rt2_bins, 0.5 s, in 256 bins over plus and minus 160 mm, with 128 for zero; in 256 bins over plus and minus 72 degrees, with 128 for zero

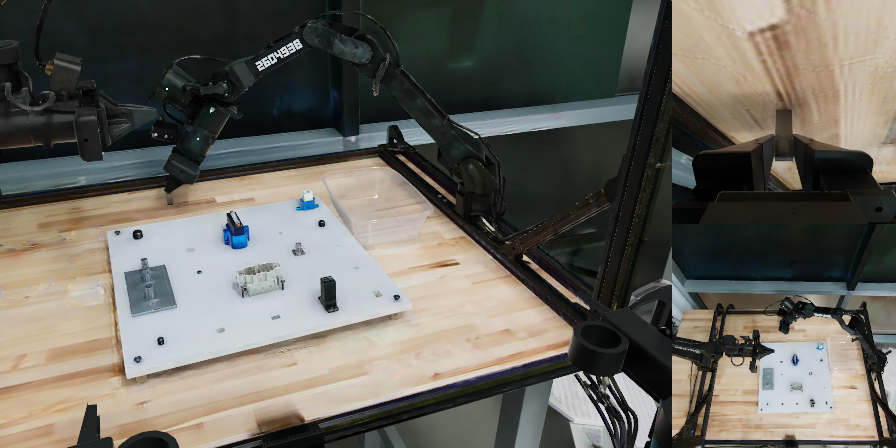R 513 -271 38, 54 -14 -83, 28 96 2, 16. Camera 573 850 522, -30 -83 -47, -94 34 0

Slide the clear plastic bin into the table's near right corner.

0 128 129 127 128 128 128 109
